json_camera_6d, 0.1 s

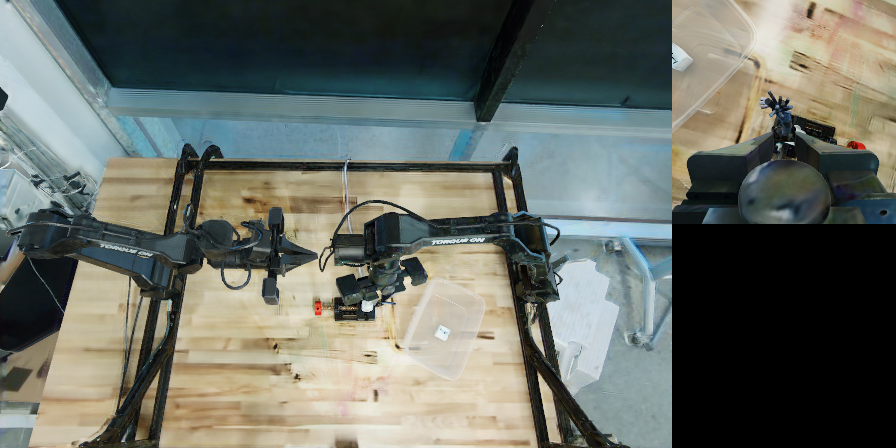R 96 168 925, -2 69 73, -95 22 -23, 19. Camera 1044, 1 -41 -91
{"arm": {"position": [0.096, 0.168, 0.925], "rotation": [0.320, 0.693, -0.646, -0.947, 0.222, -0.231], "gripper": 0.019}}

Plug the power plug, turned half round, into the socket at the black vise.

{"arm": {"position": [0.087, 0.166, 0.927], "rotation": [0.215, 0.665, -0.715, -0.976, 0.134, -0.169], "gripper": 0.000}}
